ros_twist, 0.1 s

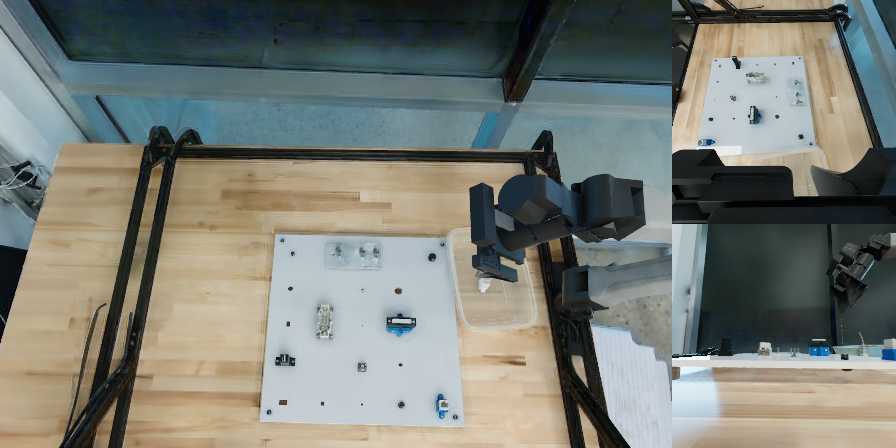R 227 -38 200, 57 -5 -82, -6 -100 2, 73. Camera 484 285 1009, 0 -42 -91, -100 -2 1

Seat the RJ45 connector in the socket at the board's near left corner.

twist: {linear: {x: -0.089, y: -0.023, z: -0.038}, angular: {x: 0.00, y: 0.07, z: -0.03}}
gripper: {position: 0.074}
